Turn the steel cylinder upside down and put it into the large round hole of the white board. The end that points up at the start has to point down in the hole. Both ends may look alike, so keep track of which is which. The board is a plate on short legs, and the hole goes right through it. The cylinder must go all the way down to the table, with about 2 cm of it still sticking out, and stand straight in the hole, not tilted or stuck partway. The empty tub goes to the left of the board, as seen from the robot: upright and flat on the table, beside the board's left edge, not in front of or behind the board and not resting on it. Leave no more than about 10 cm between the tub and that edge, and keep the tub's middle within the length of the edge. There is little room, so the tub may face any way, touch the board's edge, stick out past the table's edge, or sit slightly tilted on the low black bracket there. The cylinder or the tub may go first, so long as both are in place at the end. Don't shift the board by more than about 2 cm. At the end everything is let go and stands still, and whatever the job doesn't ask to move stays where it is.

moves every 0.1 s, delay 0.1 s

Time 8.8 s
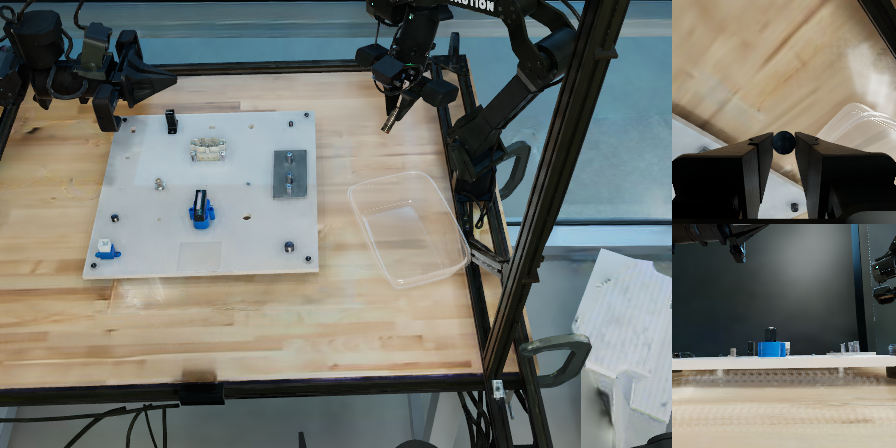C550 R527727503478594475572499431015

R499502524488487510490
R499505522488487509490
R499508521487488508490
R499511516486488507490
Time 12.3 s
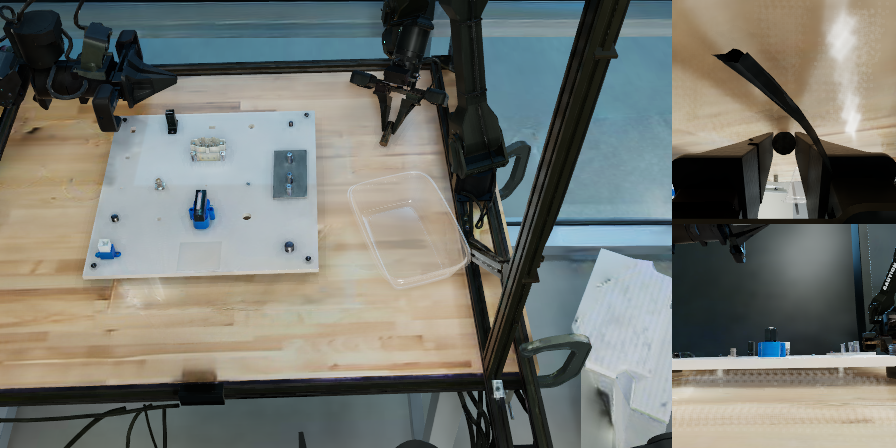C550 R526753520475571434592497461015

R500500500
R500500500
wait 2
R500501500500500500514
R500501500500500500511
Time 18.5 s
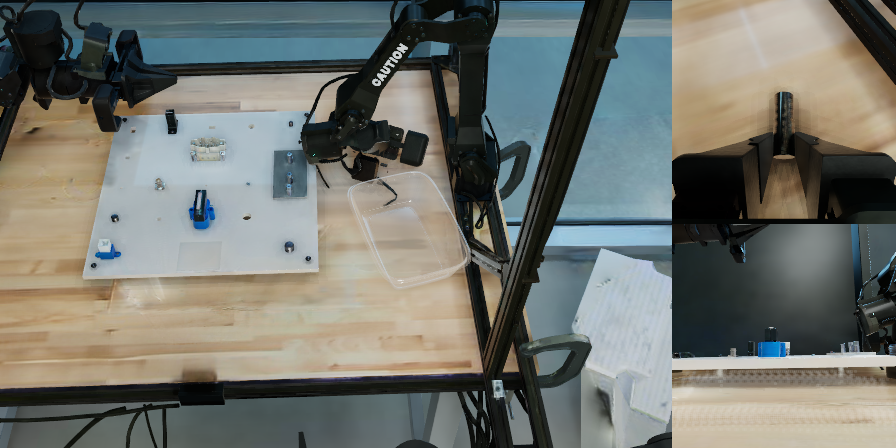C550 R524754515525571566592504461015

R500490499
R501479499
R499464497496501502490
R497454497493502503490
R487456489488504505490
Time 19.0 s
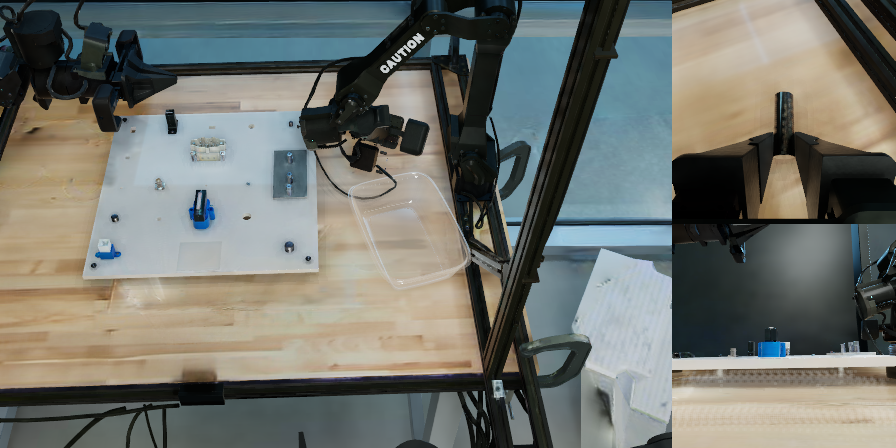C550 R523744514524574563591505460015

R481462481485504506490
R475476476485504507490
R473487476487503506490
R479493481490502504490
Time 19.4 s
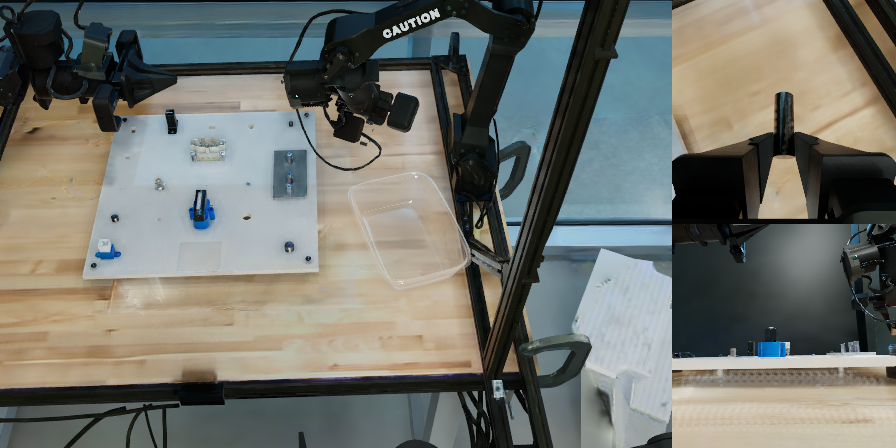C550 R515731507520586546589503455015

R478497481489503505490
R475499478488503506490
R479500482490503505490
R479500481490503505490
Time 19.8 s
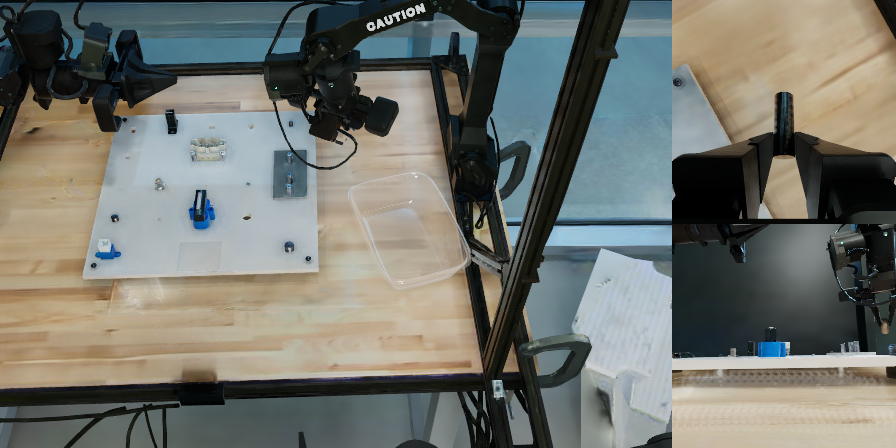C550 R506730499515594531587502451015

R475500479488503506490
R480500483491502505490
R480500482490503506490
R476500479488504507490
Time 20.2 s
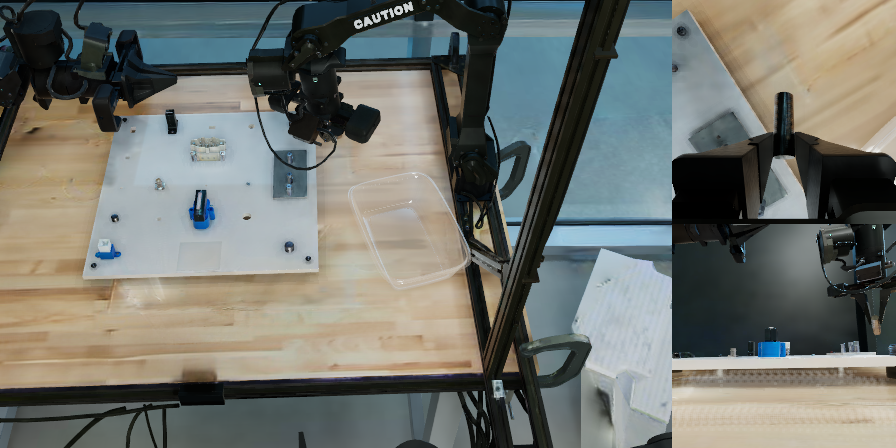C550 R497731492509598517585501448015

R482499484490503505490
R483499485490502506490
R477500482488503508490
R474500477485504509490
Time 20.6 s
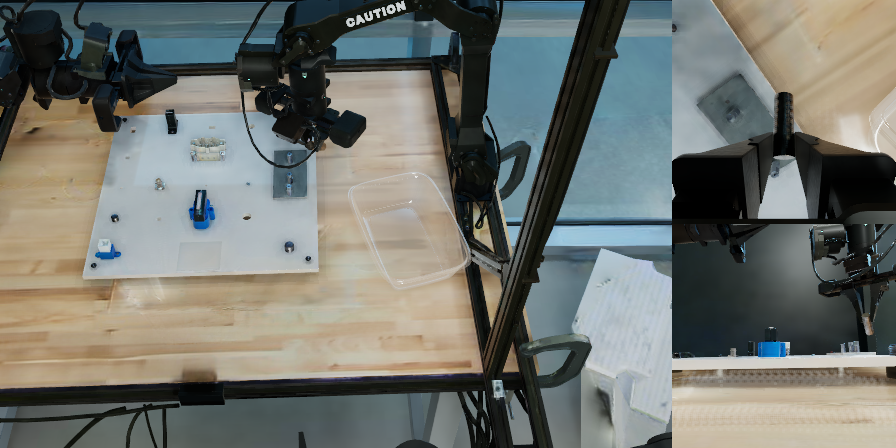C550 R490731486501600502583500444015

R473499477485504510490
R476499479486504510490
R477500479486504510490
R479500481485504510490
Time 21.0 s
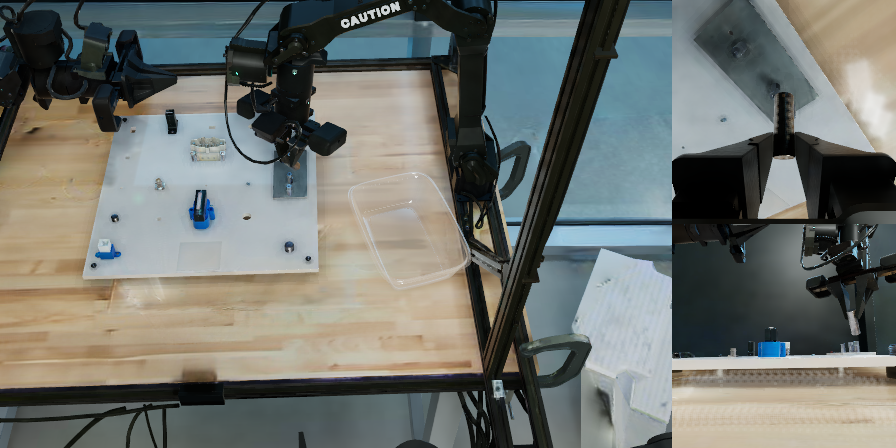C550 R479731477487597482579500439015

R479499482485504510490
R480500484488503508490
R481500484491503507490
R484501485495502504490
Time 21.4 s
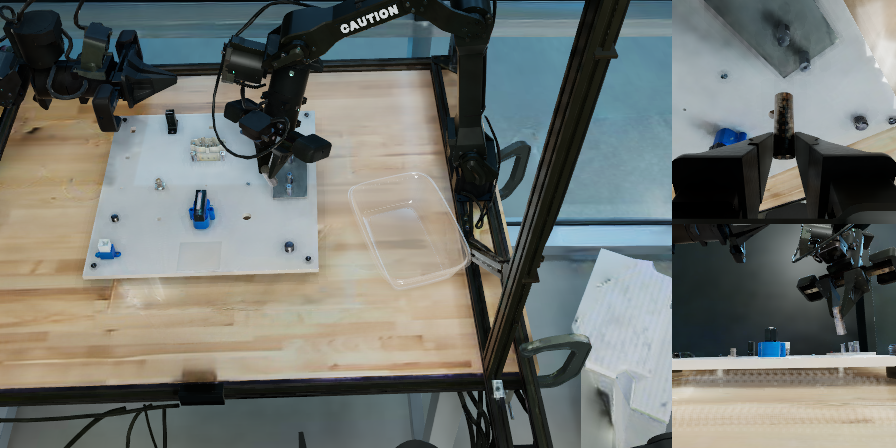C550 R471731470473590466576498435015

R485502487
R486503489
R487504489
R488505491
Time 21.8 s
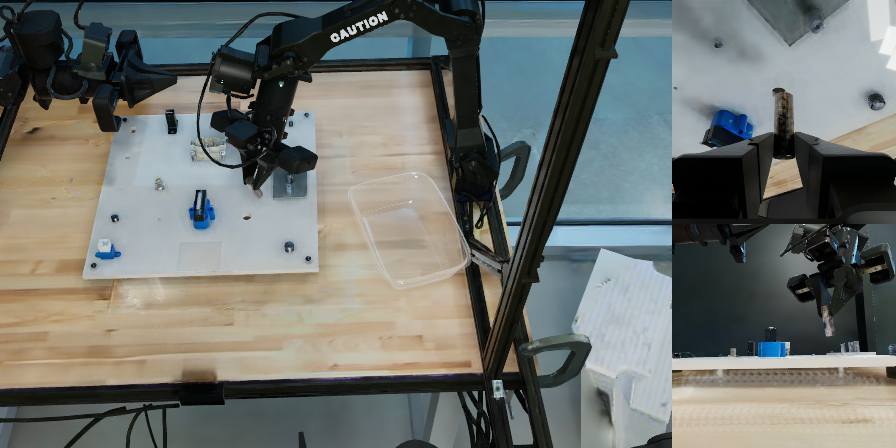C550 R465732465471588463576498435015

R490507493
R494504496
R497505498
R497506499
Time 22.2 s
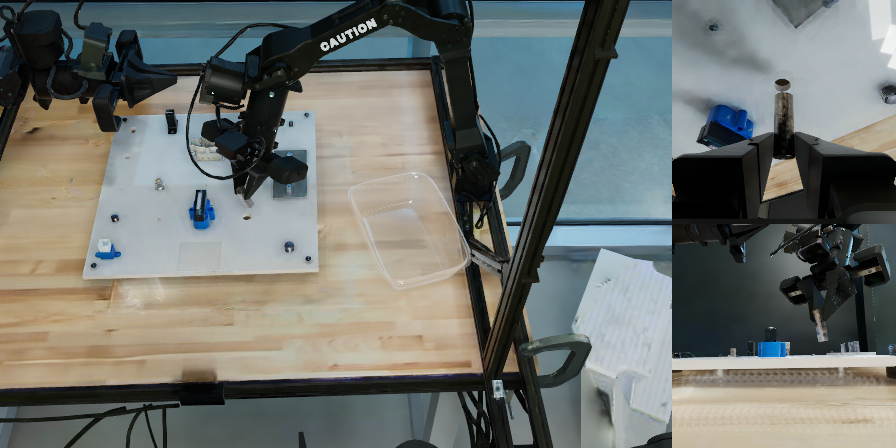C550 R462735462471588463575498434015

R497506499
R498505499
R500506500
R500506500
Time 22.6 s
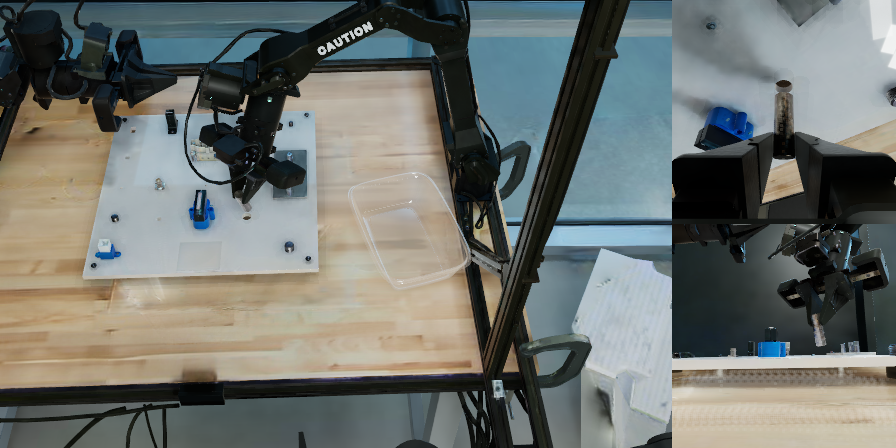C550 R461737461471588463575498434015

R500506500
R500506501
R500504501
hold
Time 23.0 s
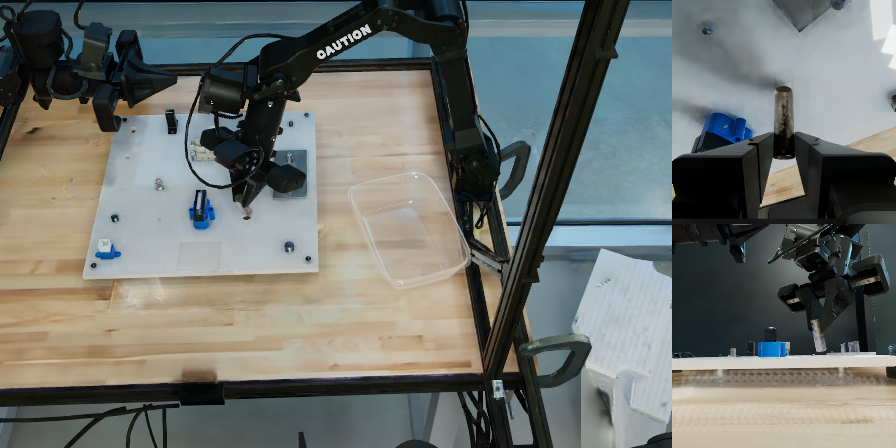C550 R461739461471588463575498434015

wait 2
R500500501
R500502503501500501490
R500503502
R500504501
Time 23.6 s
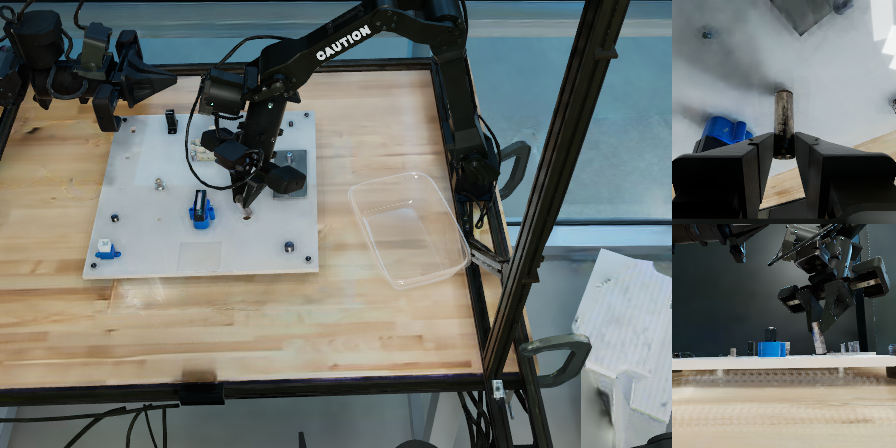C550 R461740462470588464575498434015

R500504500
R501504500
R501504500
R500500500
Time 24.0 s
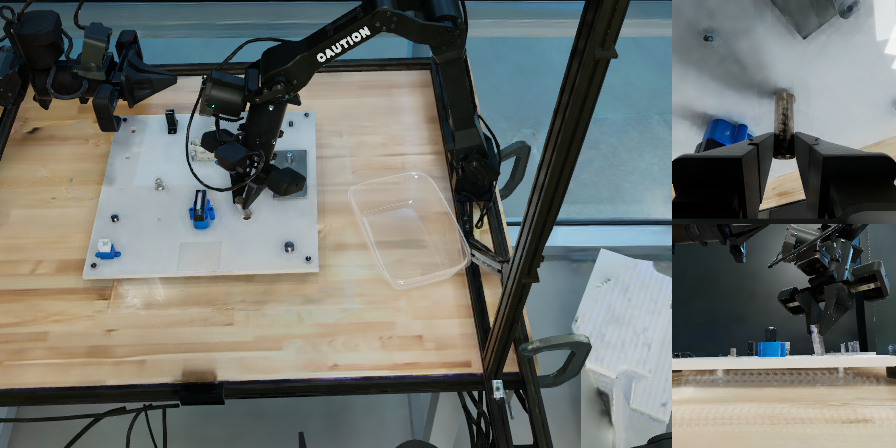C550 R461740462470588464575499434015

R500500500
hold
hold
R500501499
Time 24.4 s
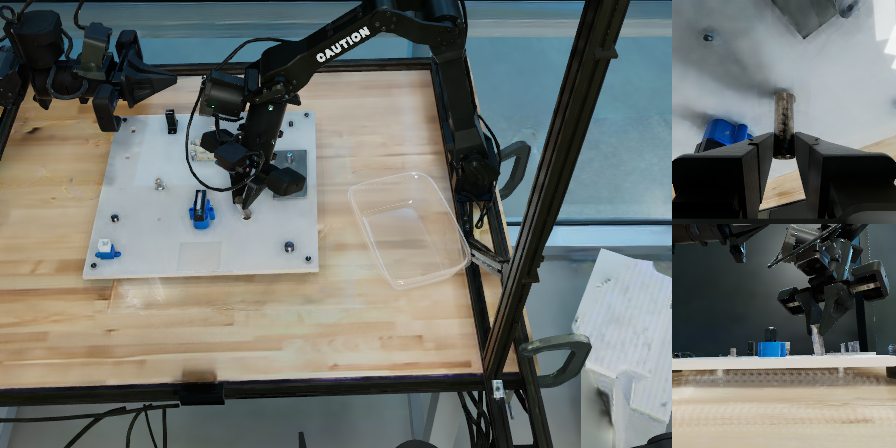C550 R461740462470588464575499434015

R500502499
R499502499
R498501499
R499501499
R499501499
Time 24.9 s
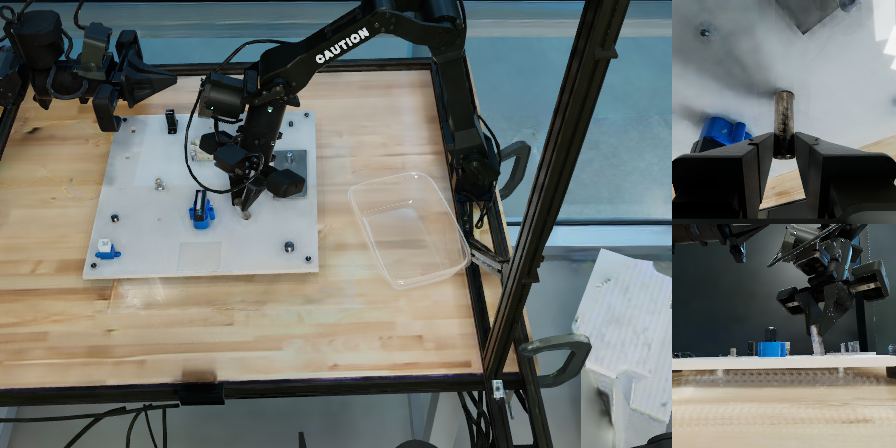C550 R461741461470588464576499435015

R500502501495501504490
R501501502490500508490
R502502503488500509490
R502501503488500509490
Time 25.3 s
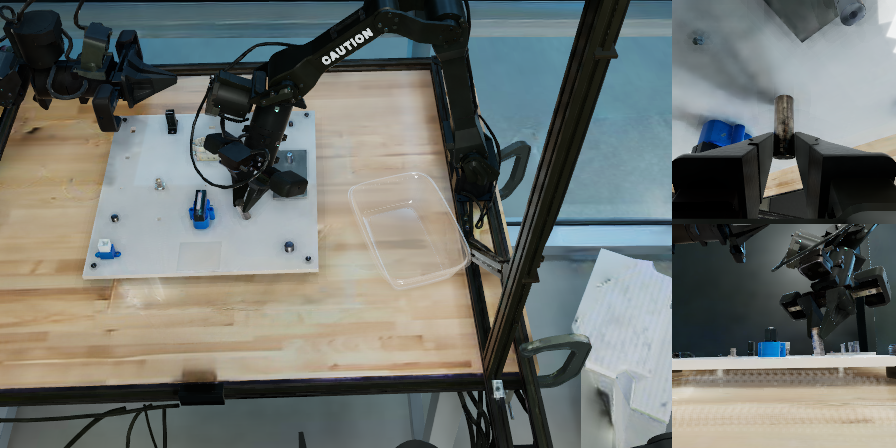C550 R461742461465583457575498434015

R502501503489500510490
R502502503489500510490
R501500502493500506490
R500501501497500502490
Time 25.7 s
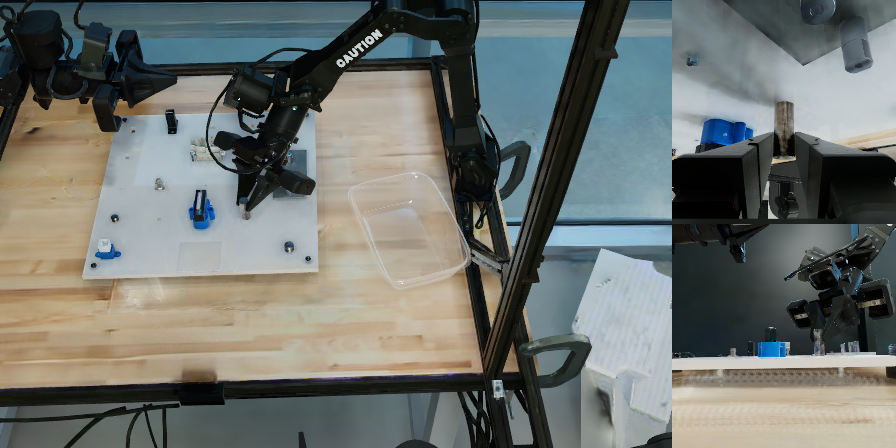C550 R462743463455570445576497435015

R499502500
R500503500
R500500500
R500500500
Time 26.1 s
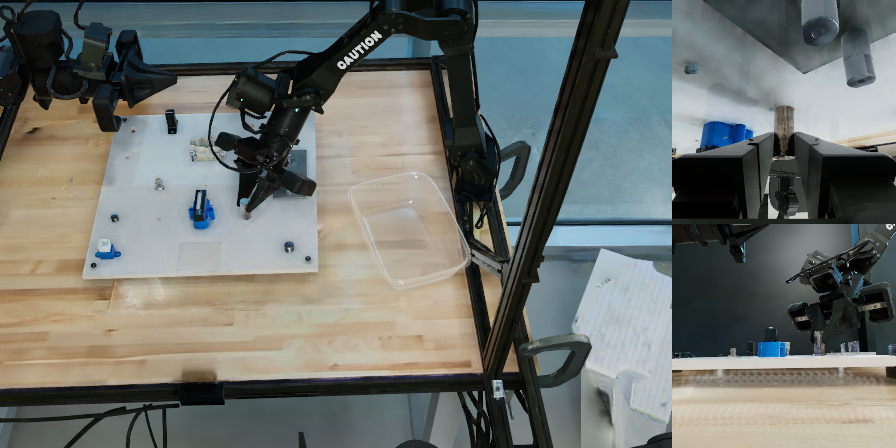C550 R462744463454569444576497435015

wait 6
R500502500
R500504500
R500506500
R500506500
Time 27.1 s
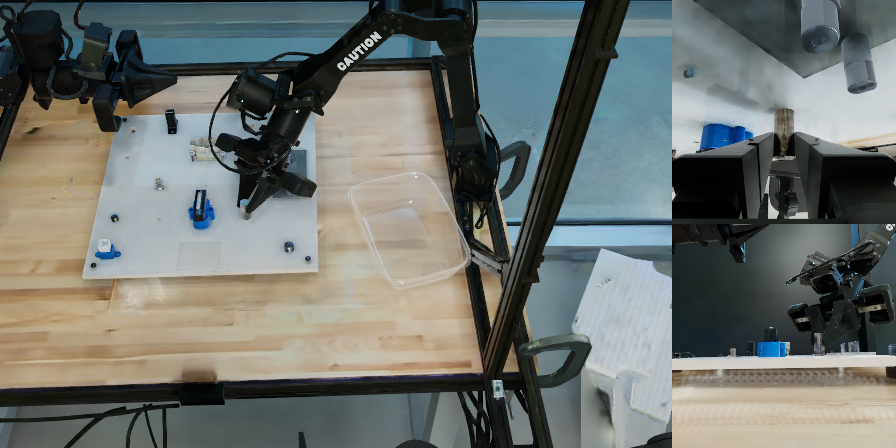C550 R462744463454569444576498434015

R500506500
R500505500
R500505500
R500506500
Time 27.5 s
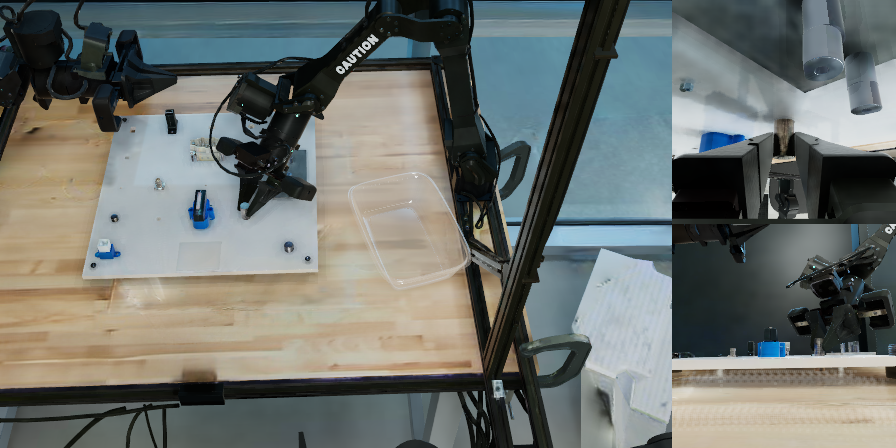C550 R462746463454569444576498434015

R500505500
R500503500500500500523
R501502500500500500523
R501501500500500500519
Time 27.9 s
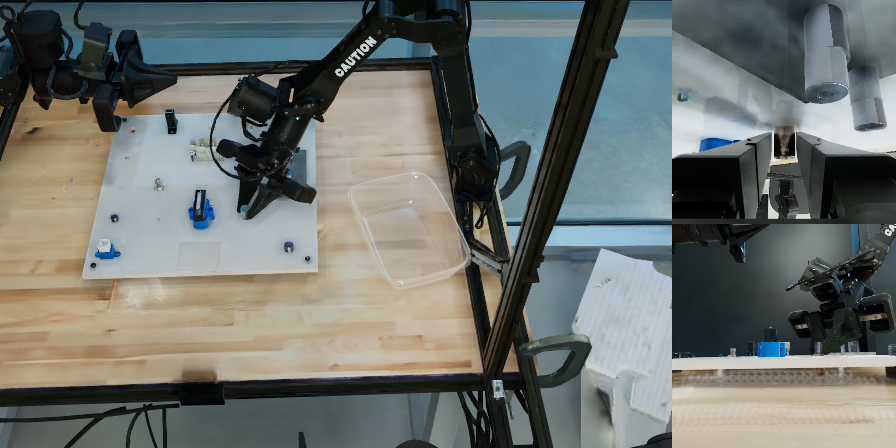C550 R462748463453569444576498434025

hold
hold
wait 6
R501490500
R502480500
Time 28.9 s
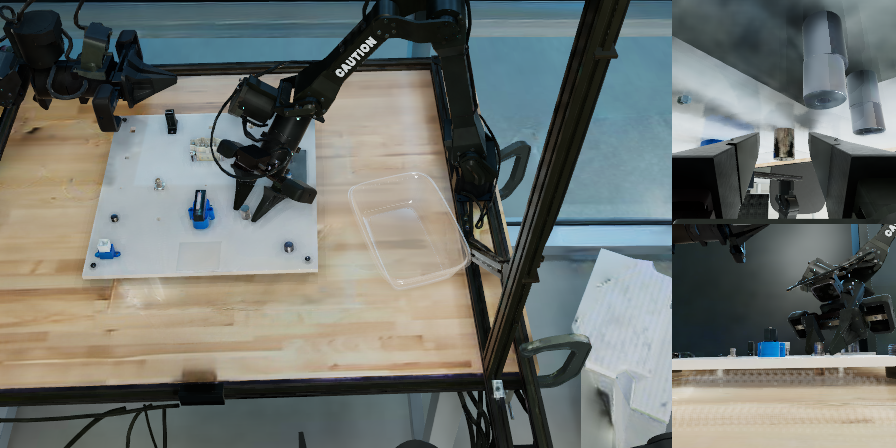C550 R462747463453569444575498434037

R512475504501501498500
R523477508501503495500
R531485510502505493500
R534492510502505492500
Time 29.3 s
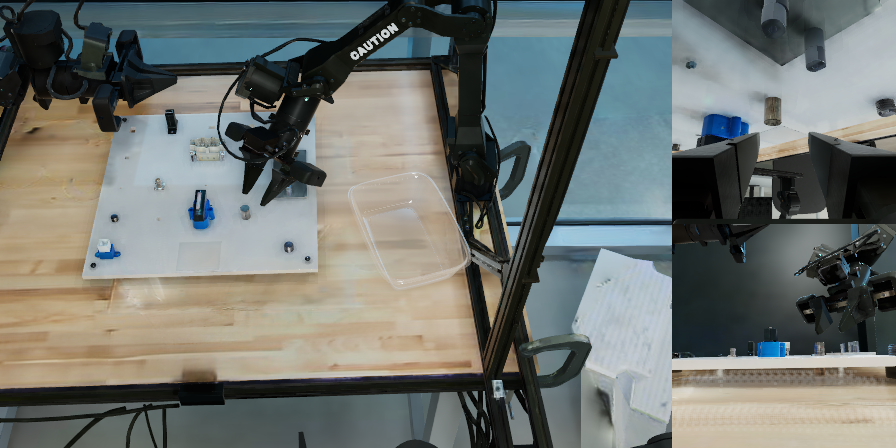C550 R468739465455571446573496432037

R533497511502505491500
R532499511502506491500
R531500510502506491500
R531499509502505492500
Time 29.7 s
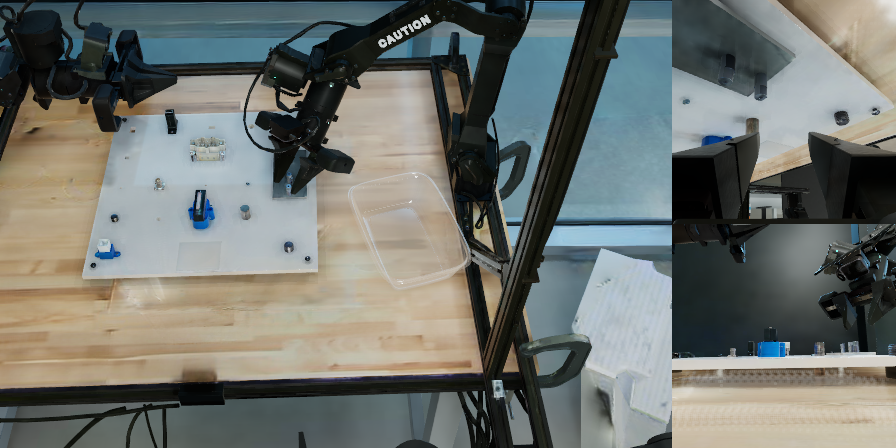C550 R481737469460578452567489427037

R529499509502505492500
R528500508502505491500
R526500508501505491500
R525500508501505491500
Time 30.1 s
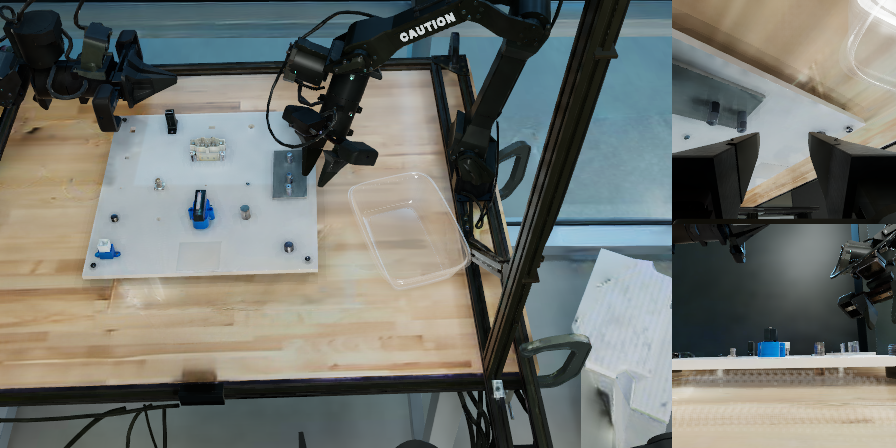C550 R493736472466583457560484422037

R524500507501505491500
R522500506501505491500
R521500506500505491500
R520500506500505491500
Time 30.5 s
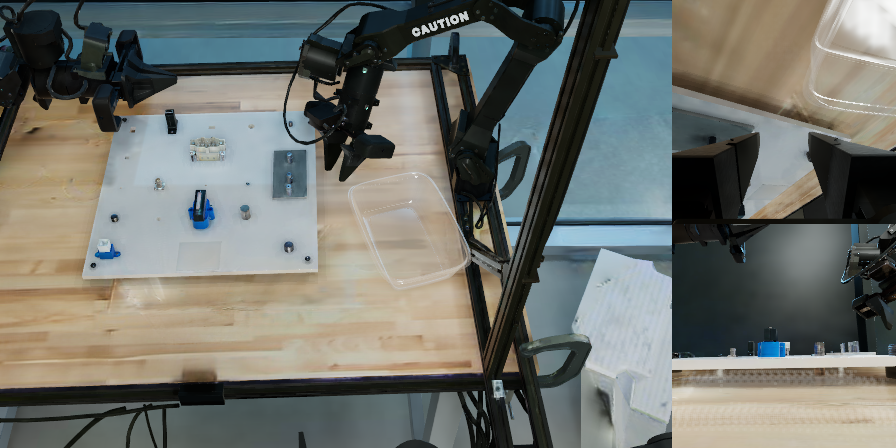C550 R502736475474588460552478418037

R518500505500504491500
R517500504500504492500
R515500504500504492500
R513501503500504492500
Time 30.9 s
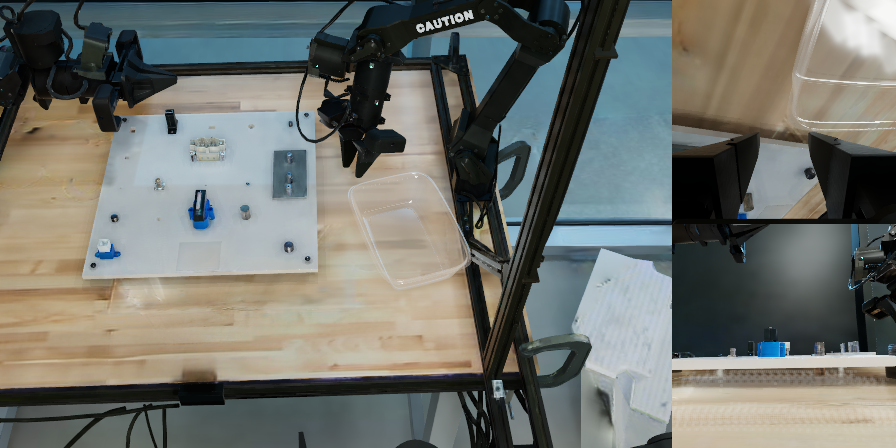C550 R509735477482590461544472415037

R508501502500502495500
R507501501499502495500
R507501501499503494500
R507501501499503495500
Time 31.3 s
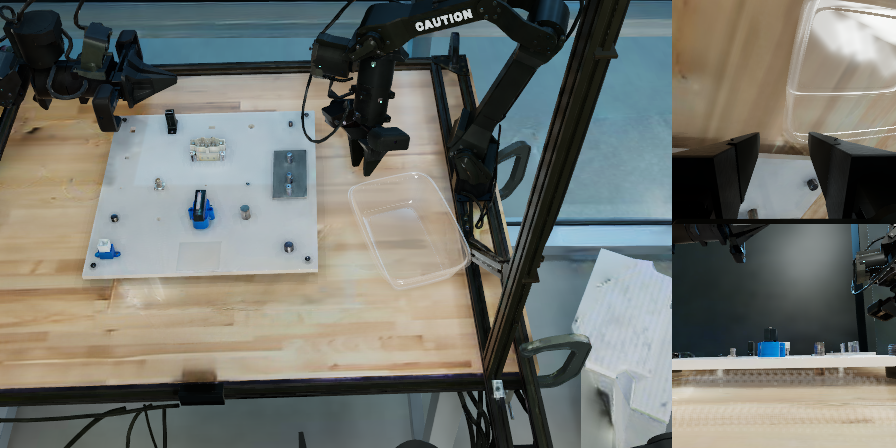C550 R513736478488591461538468413037

R505502501499502495500
R505504500499502494500
R504503499499502495500
R502503499499502495500
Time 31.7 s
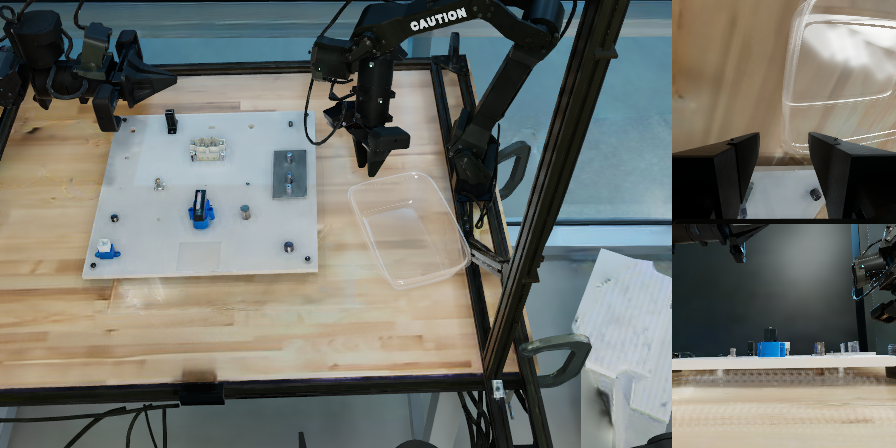C550 R515737478493591460533464413037

R502504499499502495500
R501503499500501497500
hold
hold
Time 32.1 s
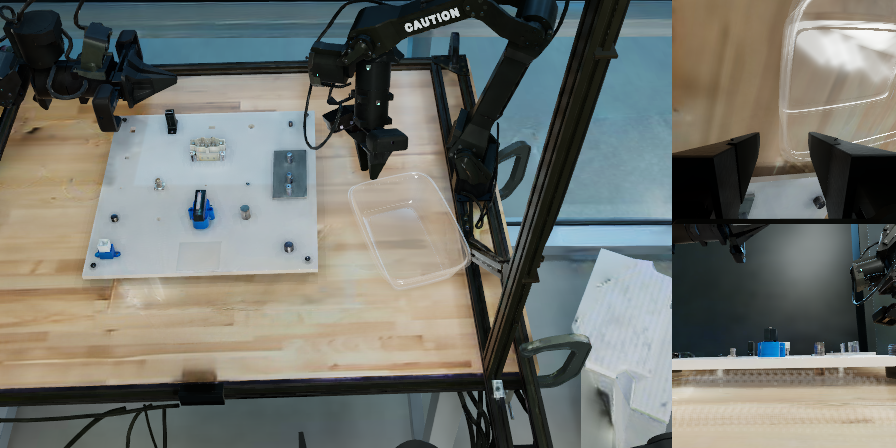C550 R516738477497591459529462412037

hold
hold
R501506498
R502511496
R502510496500501500500
